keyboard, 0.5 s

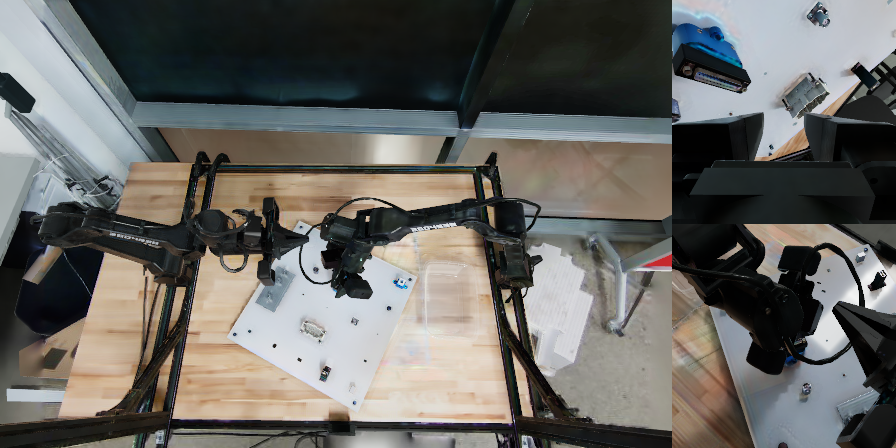R -2 921 243, -41 75 -53, 30 -44 -85, 33. Camera 1037, 0 91 42, 100 0 0

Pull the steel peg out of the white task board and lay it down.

> a49 f26 w64 i15 q24 j18
